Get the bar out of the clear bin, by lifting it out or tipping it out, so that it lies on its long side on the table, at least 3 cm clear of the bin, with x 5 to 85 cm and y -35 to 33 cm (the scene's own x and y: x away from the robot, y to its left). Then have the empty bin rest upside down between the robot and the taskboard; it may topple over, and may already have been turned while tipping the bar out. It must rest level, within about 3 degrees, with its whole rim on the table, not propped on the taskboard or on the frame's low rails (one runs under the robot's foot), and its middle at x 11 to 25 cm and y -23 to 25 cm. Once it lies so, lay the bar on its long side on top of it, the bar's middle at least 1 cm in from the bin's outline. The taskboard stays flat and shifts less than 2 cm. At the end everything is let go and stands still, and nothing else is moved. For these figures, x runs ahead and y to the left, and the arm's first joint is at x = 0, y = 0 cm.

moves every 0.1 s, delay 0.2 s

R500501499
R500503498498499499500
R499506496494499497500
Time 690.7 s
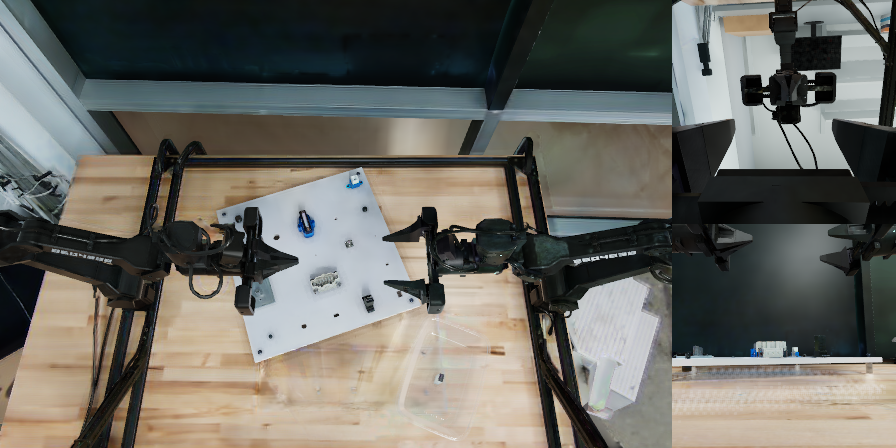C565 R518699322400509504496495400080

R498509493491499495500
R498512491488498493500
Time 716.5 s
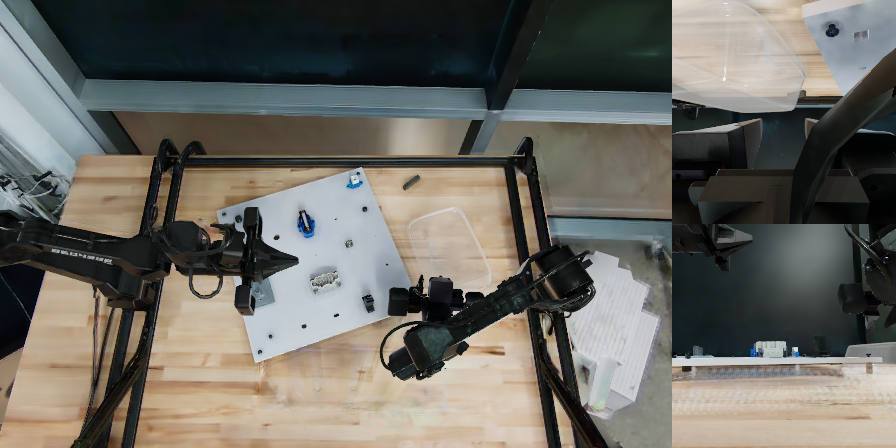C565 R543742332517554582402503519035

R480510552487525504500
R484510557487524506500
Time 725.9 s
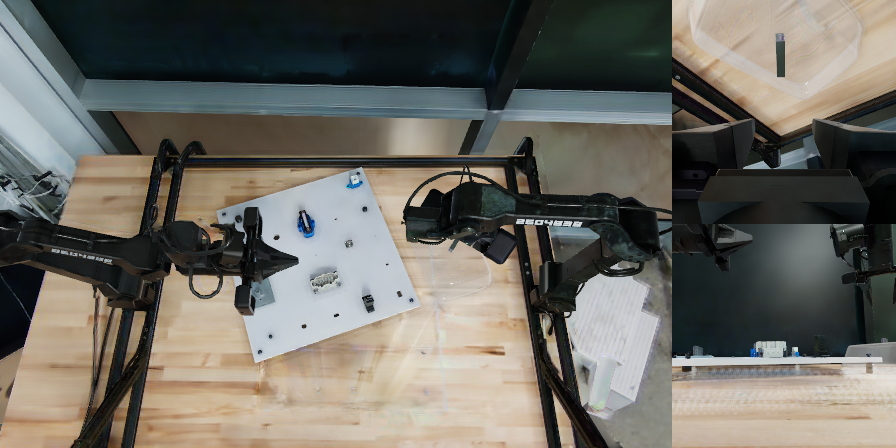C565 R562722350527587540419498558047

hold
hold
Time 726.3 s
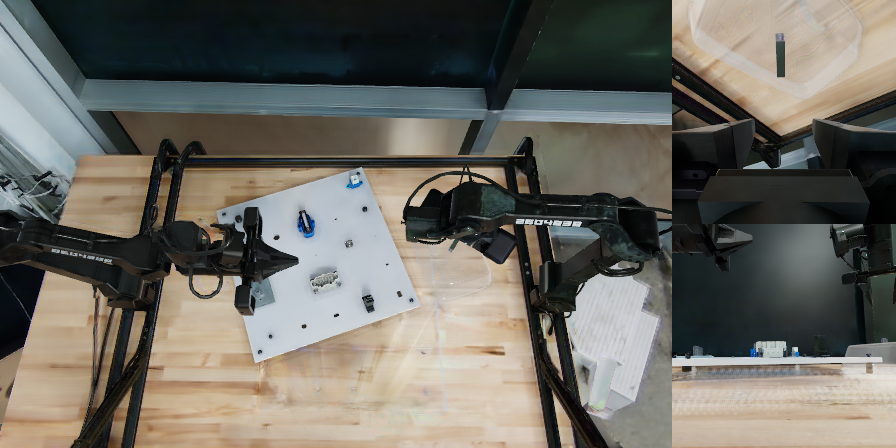C565 R562722350527588540419498558047

hold
hold
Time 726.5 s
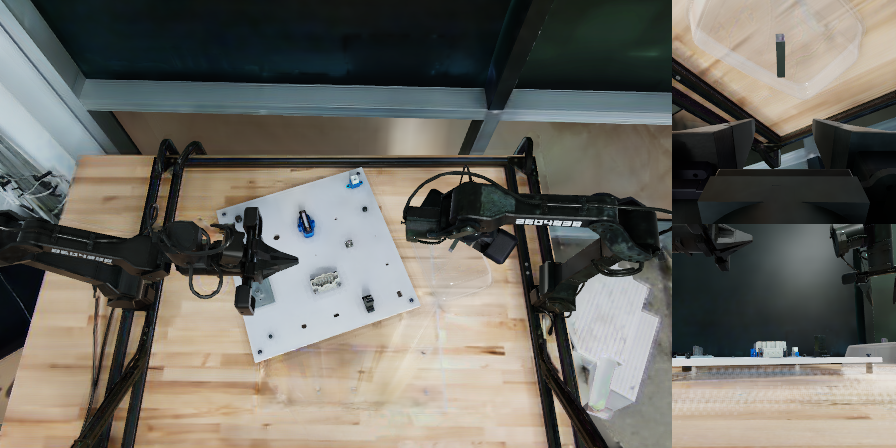C565 R562722350527588540419498558047

hold
hold
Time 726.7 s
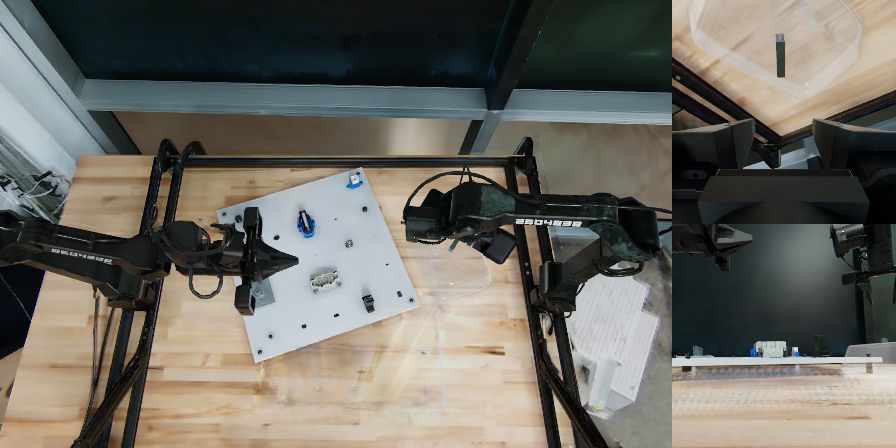C565 R562722350527588540419498558047

hold
hold
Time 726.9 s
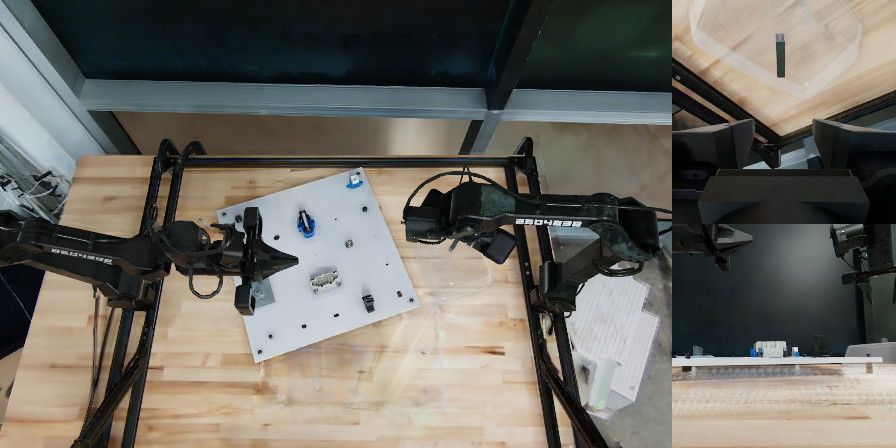C565 R562722350527588540419498558047

hold
hold
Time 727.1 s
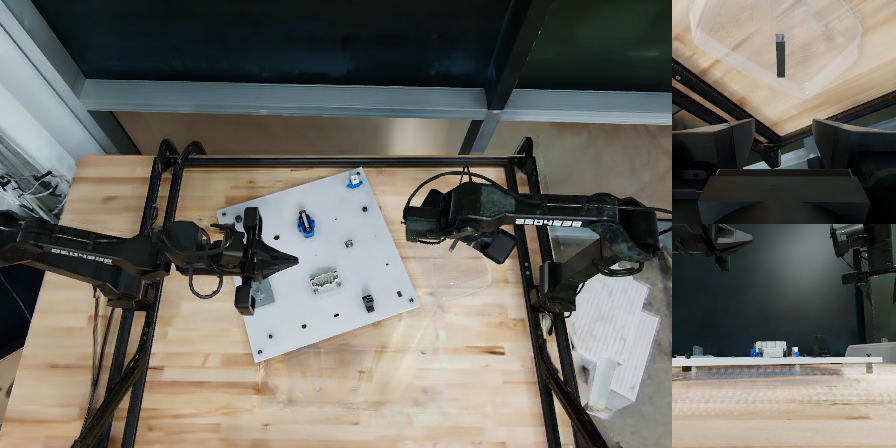C565 R562722350527588540419498558047

done
